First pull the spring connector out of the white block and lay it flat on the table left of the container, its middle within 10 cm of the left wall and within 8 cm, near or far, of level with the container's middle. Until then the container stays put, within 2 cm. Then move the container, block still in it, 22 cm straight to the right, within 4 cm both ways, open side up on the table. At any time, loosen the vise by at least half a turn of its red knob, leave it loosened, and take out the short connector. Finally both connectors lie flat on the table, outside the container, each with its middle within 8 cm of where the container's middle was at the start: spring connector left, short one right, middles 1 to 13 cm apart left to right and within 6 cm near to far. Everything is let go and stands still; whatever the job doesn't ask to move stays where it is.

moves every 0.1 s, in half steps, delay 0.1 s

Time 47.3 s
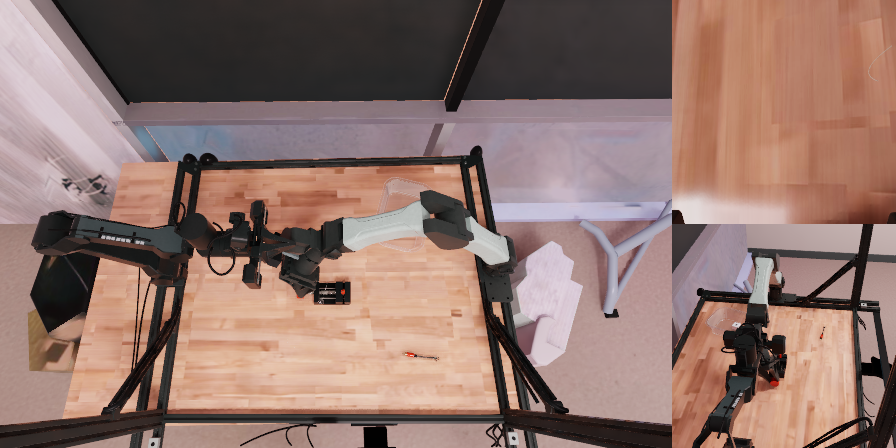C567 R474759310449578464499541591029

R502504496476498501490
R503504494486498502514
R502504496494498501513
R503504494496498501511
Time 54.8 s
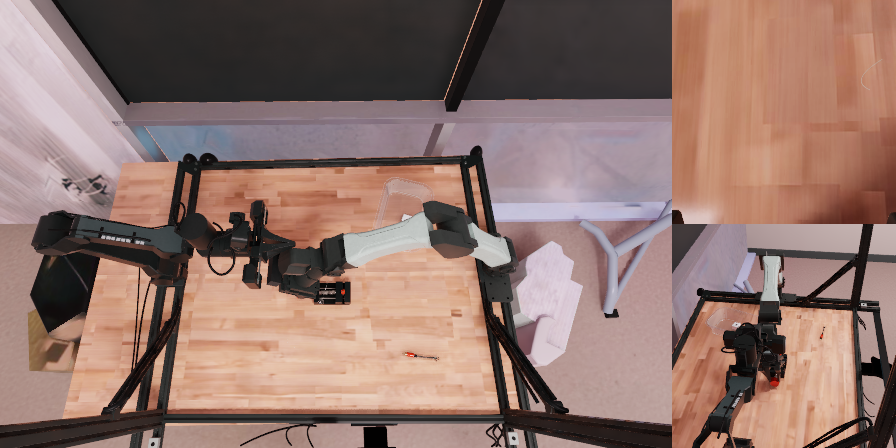C567 R474759310447584484498517598029

R505494478438494498490
R504496482442494499490
R504496484446494499490
R501498490460496499490
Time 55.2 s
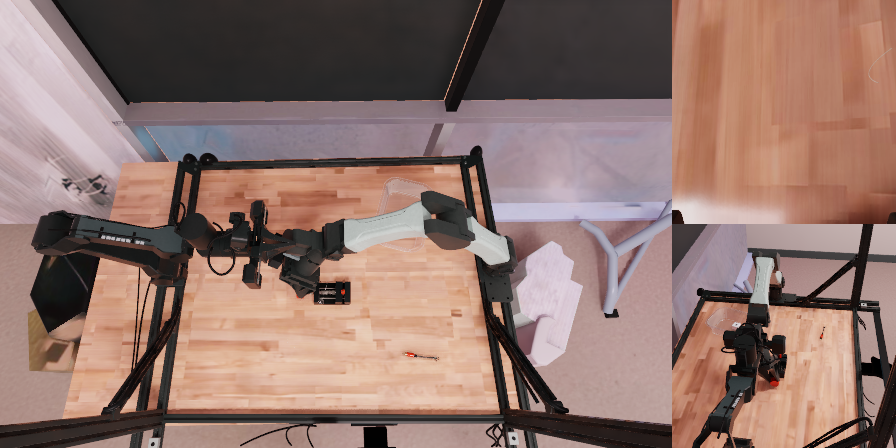C567 R474759310447577464499542591029

R499502496470496498490
R500502496478496497514
R500502496484496498513
R499502494486496498510
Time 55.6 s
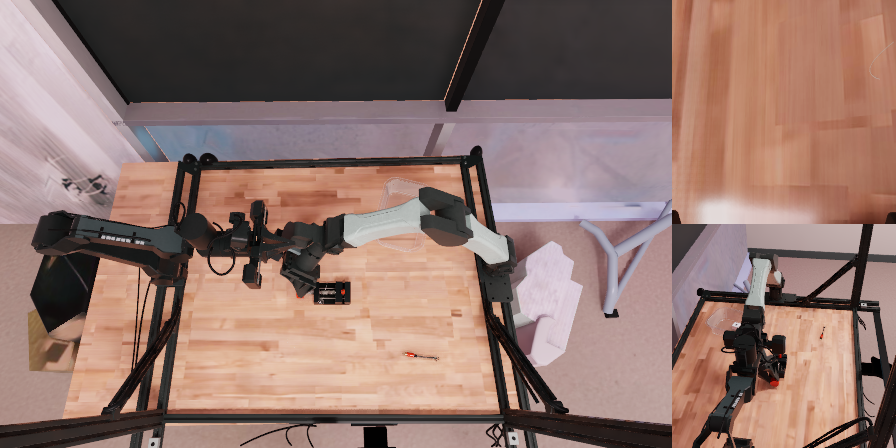C567 R475759310448573456499551586037

R488500497492498503500
R478496497495500507500
R474496501495500509500
R474498501497502510500
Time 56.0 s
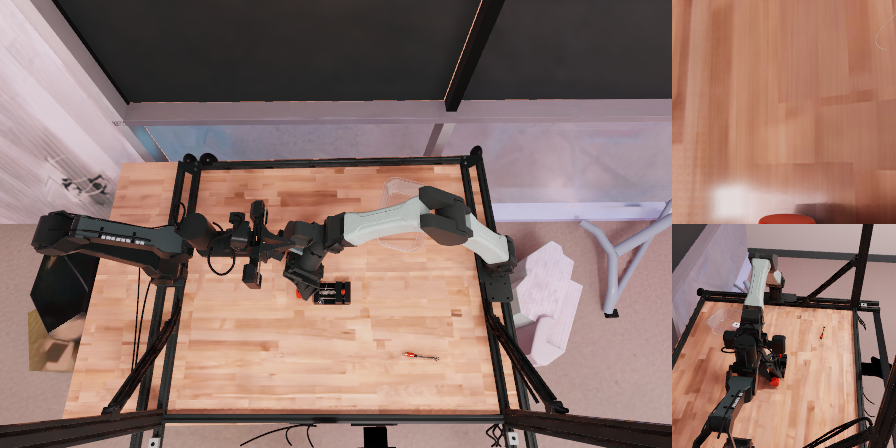C567 R478759309452573452500554584041

R470500510513504512500
R469502518529504512500
R469500522545506512500
R470496527559506511500
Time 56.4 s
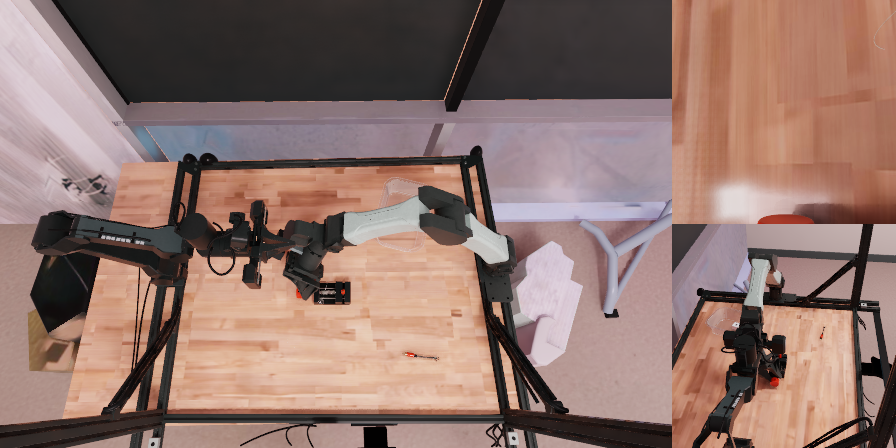C567 R477759310451574453500554584041

R479494520565504510500
R490492515568502506500
R496486516566502502500
R498482518568502504500
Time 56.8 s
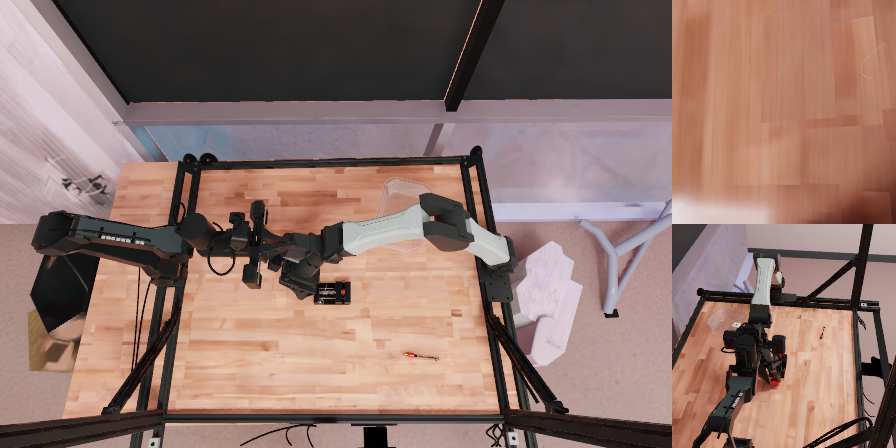C567 R474761311448581473500531595040

R498478518568502504500
R499478520566504502500
R499478522566504502500
R499480522566504502500
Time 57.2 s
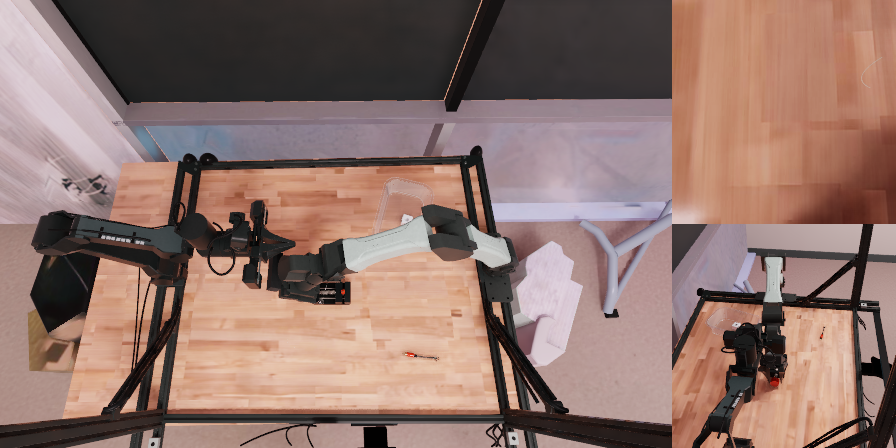C567 R474760310447585495499505600040

R505490523568504501500
R509496521569504497500
R509494521567502496500
R508488519567502498500
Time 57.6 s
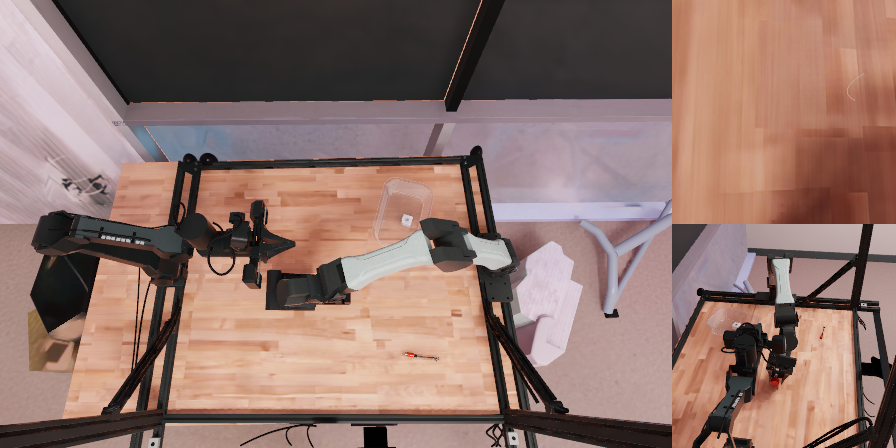C567 R474760310446582518500478598040

R506484517563502500500
R504484513559500499500
R505486509546498500500
R505492505534498498500
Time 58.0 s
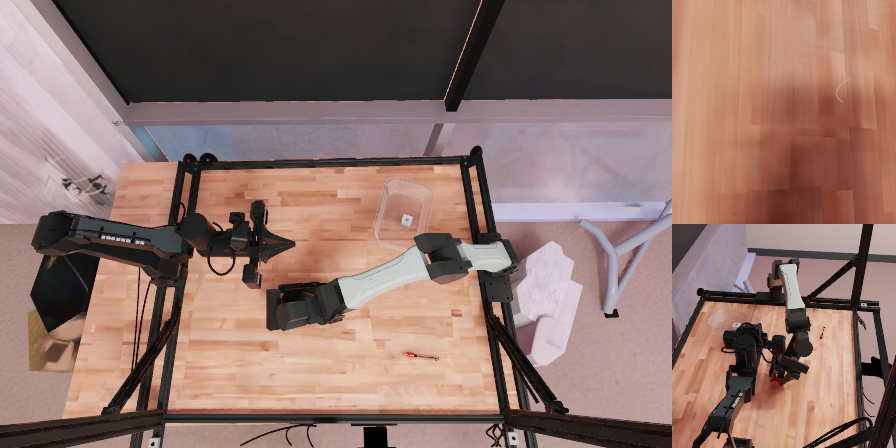C567 R474760310446575537500455590041

R505494505525498497500
R503496504519498496500
R505496505515498496500
R505496505513498496500
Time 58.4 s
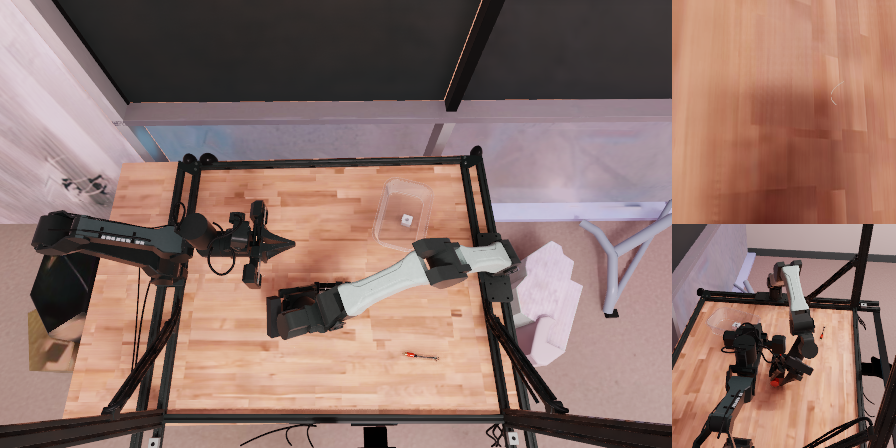C567 R474760310446572542499449586041

R505496505512498498500
R505496505512498498500
R505496505510498497500
R503498504508500497500
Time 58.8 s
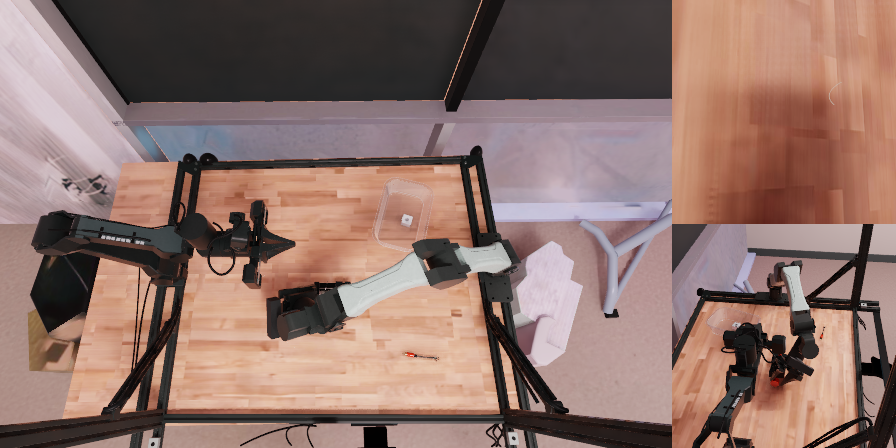C567 R474760310446572544499447585041

R504498502
R504498502
R504498502
hold
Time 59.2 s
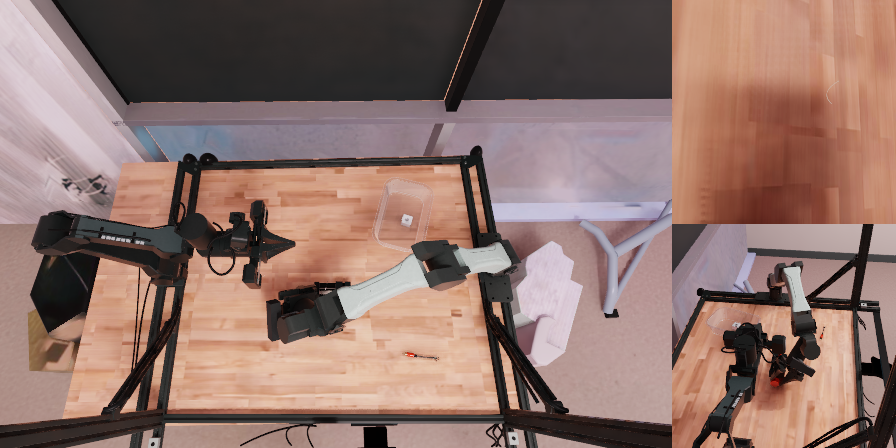C567 R474760310446570546498444583041

hold
hold
R500498500498500500476
R500498500498500500476
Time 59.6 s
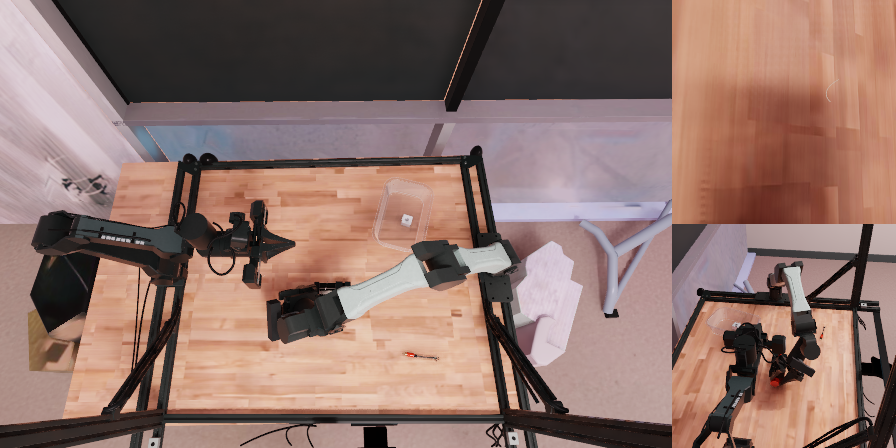C567 R474760311447570547498443582035

R498500498496500501487
R498498498498500502488
R498500498498500502488
R498500498498500502488
R497502492484498500490
R498506484470496498490
R499506478454494498490
R499504476440494498490
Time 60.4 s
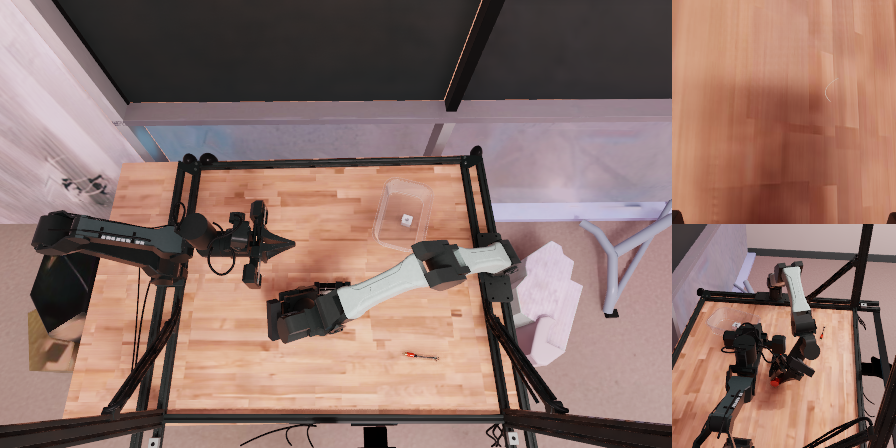C567 R475760311447571546498445583029

R499504474432492497490
R499502474430492497490
R499502474432492499490
R501500474434492500490
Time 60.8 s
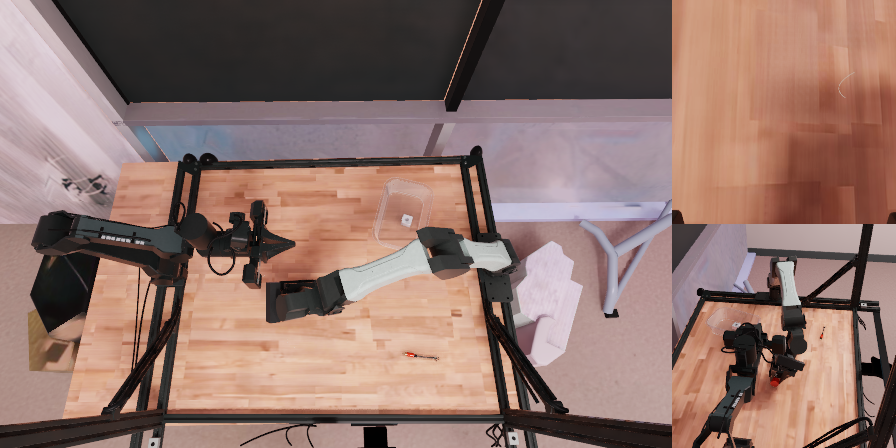C567 R475760311448581526498469595029

R501498474434492500490
R501498474436492500490
R501498474436492500490
R503496474436492500490
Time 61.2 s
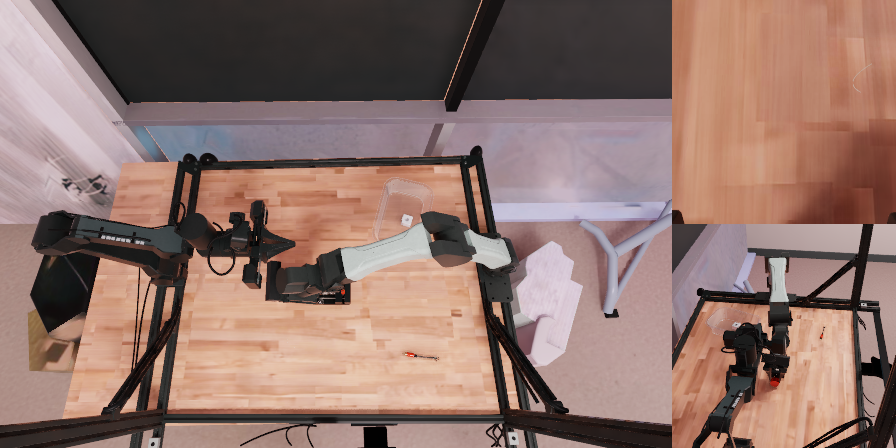C567 R474759310449586502499496600029

R503494474435492502490
R503494476437492502490
R503494476439494502490
R505492478439494502490
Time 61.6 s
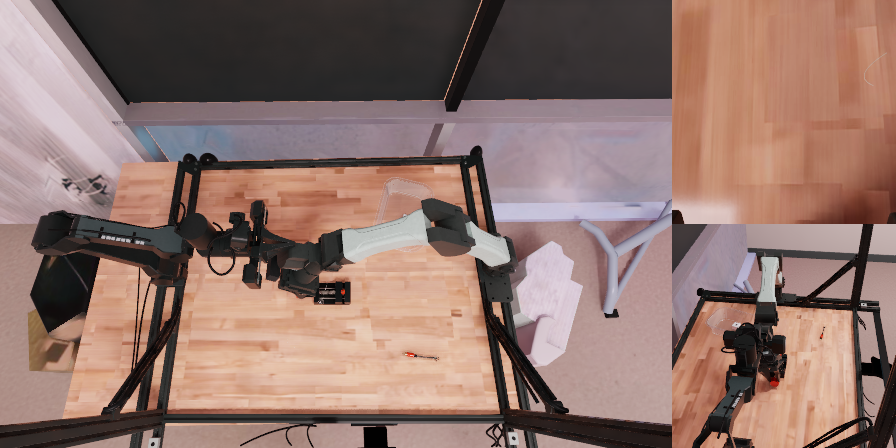C567 R474759310449584481499521598029

R504494482443494503490
R502494486447496501490
R501498490462496501490
R499500496471498502490
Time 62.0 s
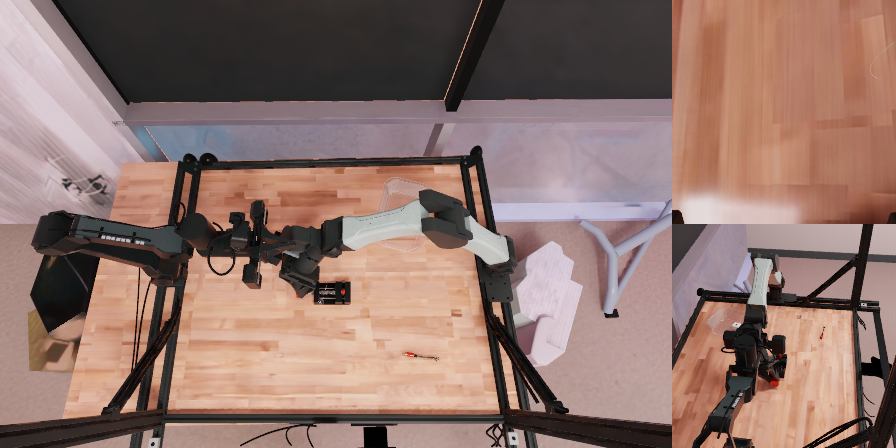C567 R474759310449577461499545589029

R499500496481498504514
R499502496488498502513
R499500496490498503510
R497502496492500503500
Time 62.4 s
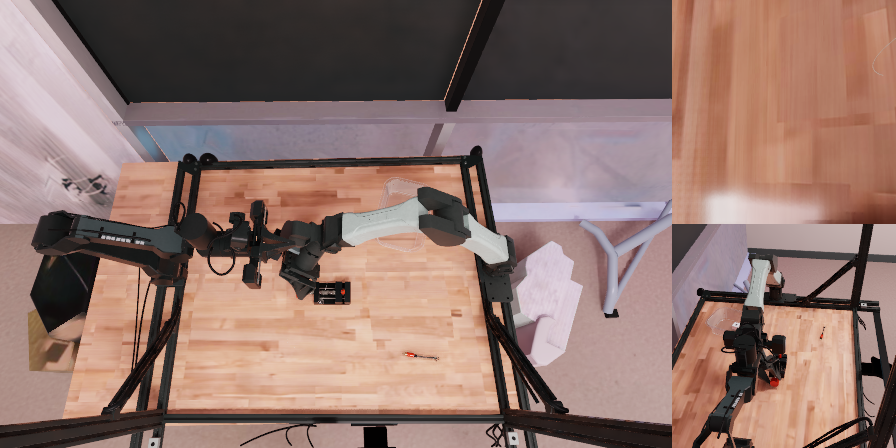C567 R475759310449573454499552585044

R496502498494500503500
R496504500494500503500
R496504501
R498490514504502502500
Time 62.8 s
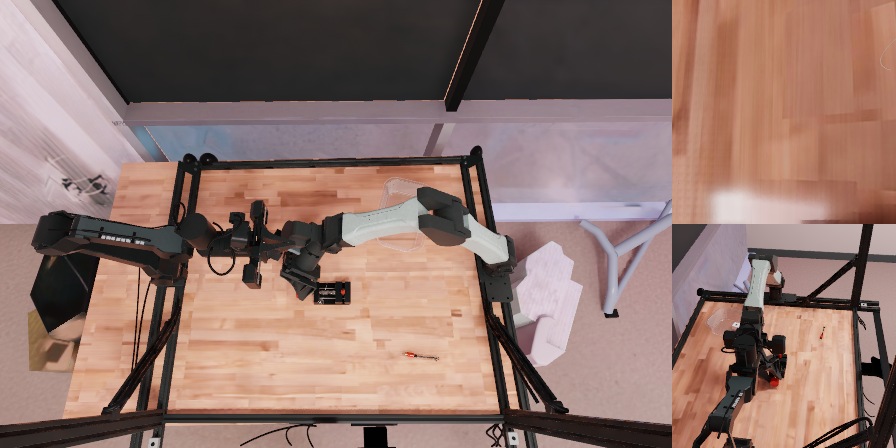C567 R475759309450572452498555584041

R505476525512504503500
R523458525515512512500
R541438525518518520500
R555418525520524533500
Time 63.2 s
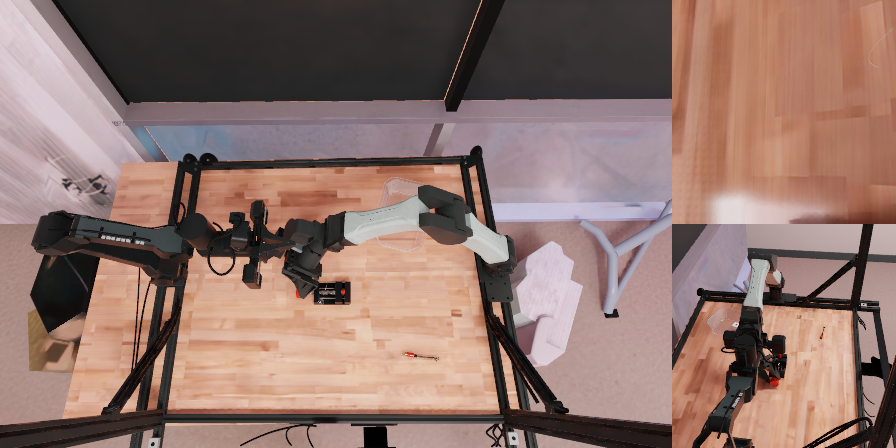C567 R478759311448572453499554584040

R544400522521528545500
R551398512520526549500
R545402510522524553500
R533408506533512555500
